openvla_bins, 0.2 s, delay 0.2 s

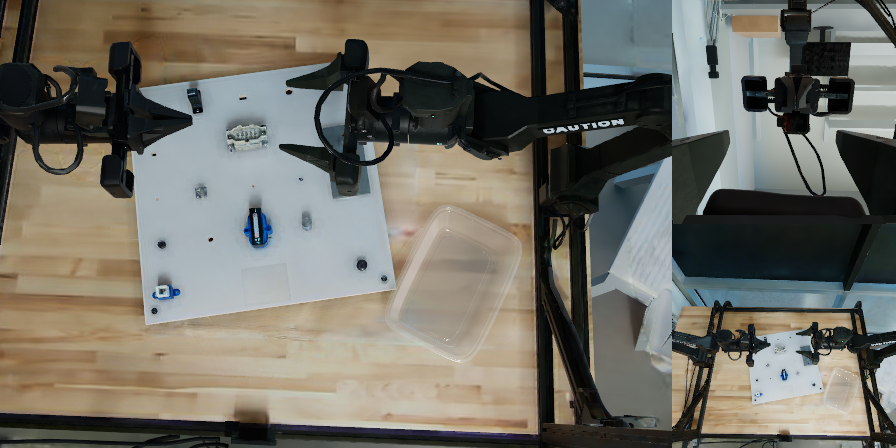R -54 -134 921, -99 -5 10, -8 97 -23, 80. Camera 1142, 0 -24 -97

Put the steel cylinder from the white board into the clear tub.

133 143 149 128 147 117 132
